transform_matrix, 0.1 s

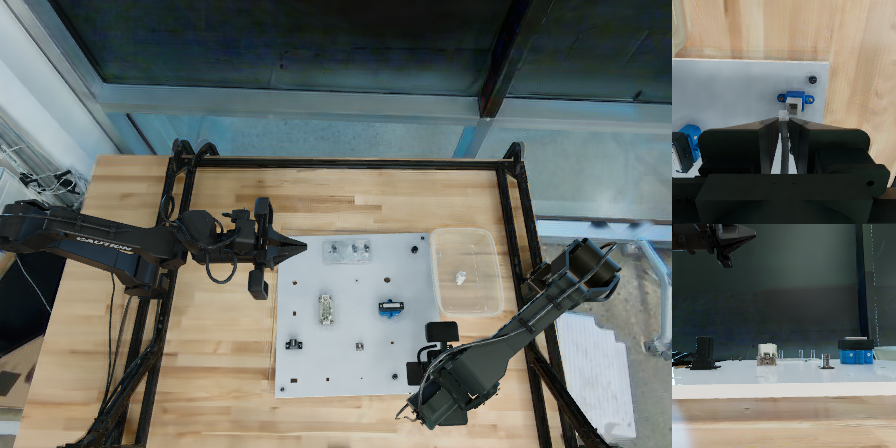R 267 192 104, 5 -15 -99, -5 99 -15, 8. Camera 474 303 1049, 1 -42 -91, -100 -2 0
matrix: -0.998 -0.048 0.051 0.267 -0.055 0.988 -0.145 0.192 -0.044 -0.148 -0.988 0.104; gripper: 0.008

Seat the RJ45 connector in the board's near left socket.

matrix: -0.997 -0.051 0.059 0.270 -0.059 0.986 -0.156 0.196 -0.050 -0.159 -0.986 0.100; gripper: 0.000
